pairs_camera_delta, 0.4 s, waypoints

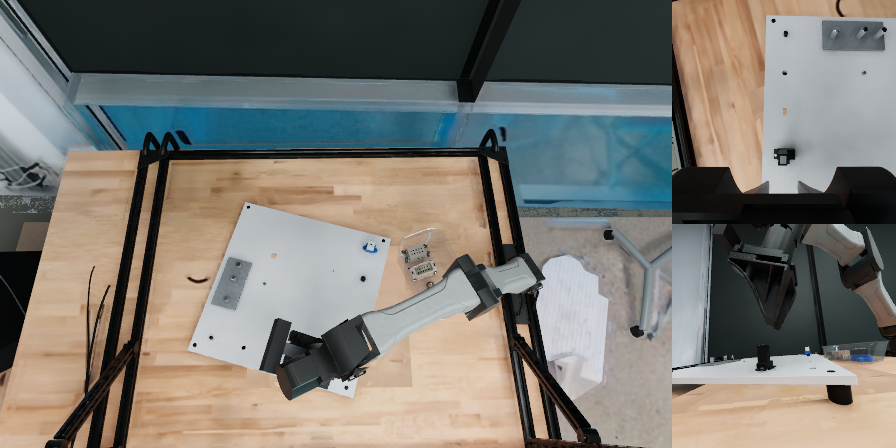R -39 288 908, -43 25 87, 25 -89 38, 34. Camera 1057, 1 -40 -92

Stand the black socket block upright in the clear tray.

position x=-13 y=+9 z=+23 rotation rx=-0.2 ry=-0.7 rz=-1.1 grip=-1
